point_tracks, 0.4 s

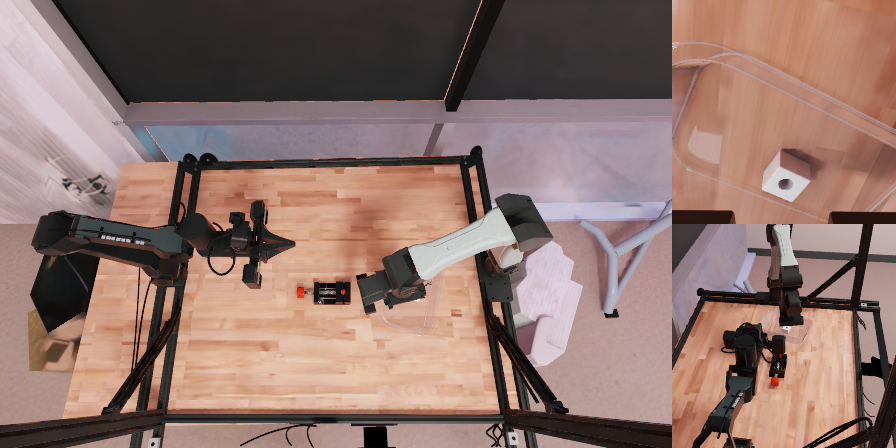R 212 167 990, 17 36 92, -22 -90 39, 8. Camera 1067, 0 -39 -92
0: (420.8, 278.7, 0.880)
1: (421.1, 294.7, 0.985)
2: (417.8, 284.0, 0.996)

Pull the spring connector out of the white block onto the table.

0: (428.3, 286.9, 0.859)
1: (420.6, 301.2, 0.967)
2: (419.0, 293.2, 0.974)
